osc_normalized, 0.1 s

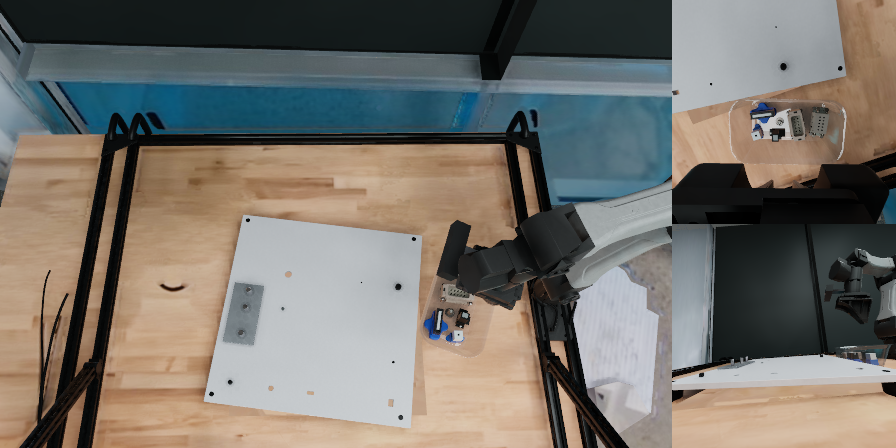R 155 49 156, 19 -8 -98, -34 -94 1, 23. Camera 450 313 1056, -2 -41 -91, -100 1 2

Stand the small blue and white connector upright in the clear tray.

done
